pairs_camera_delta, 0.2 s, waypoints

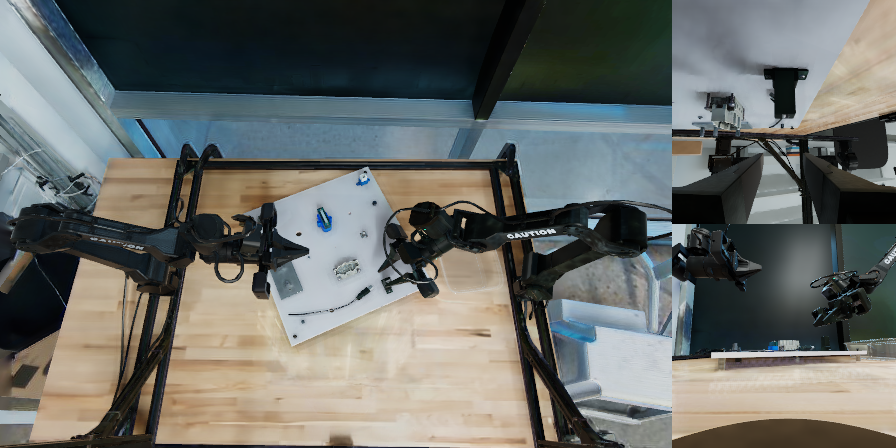R 118 124 967, -75 56 36, 42 81 -41, 35. Camera 1038, -1 -42 -91

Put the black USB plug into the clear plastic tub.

position x=-16 y=+6 z=+1 rotation rx=+5.9 ry=+9.4 rz=-7.1 grip=+1
